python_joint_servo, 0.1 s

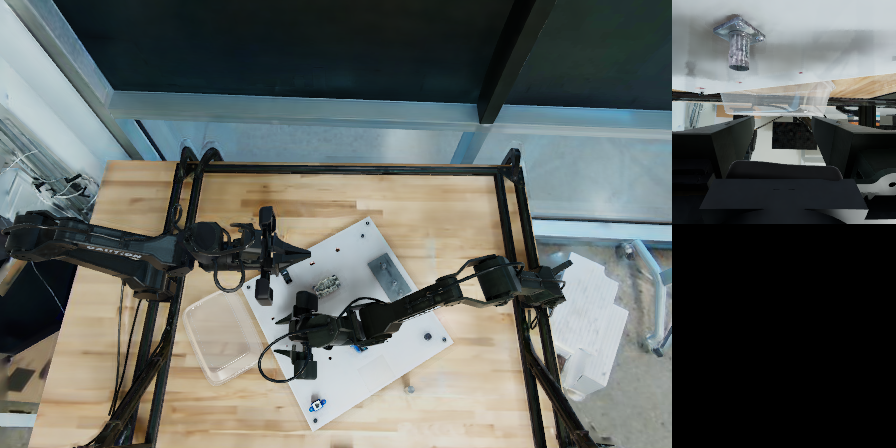R joints 13 135 86 19 12 5, 611 109 74, 88 -1 -47, -1 100 -3, 56. Camera 477 272 1062, 1 -41 -91, -100 0 0
arm.servo_j([0.235, 2.348, 1.508, 0.325, 0.214, 0.087])
arm.gripper.move(0.056)

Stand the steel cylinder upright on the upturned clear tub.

arm.servo_j([0.238, 2.317, 1.470, 0.341, 0.223, 0.103])
arm.gripper.move(0.058)
